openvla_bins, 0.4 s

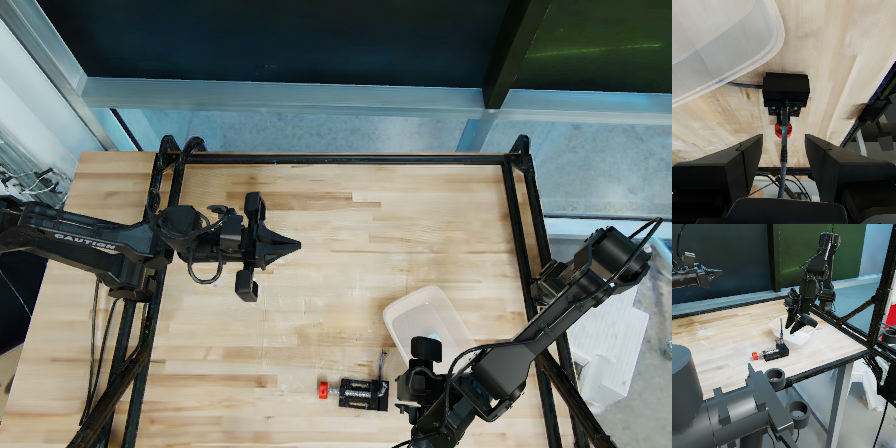R 124 321 868, -55 31 78, -6 91 -41, 39. Camera 1032, 0 -43 -90

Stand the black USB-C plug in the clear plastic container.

108 130 137 128 128 128 65
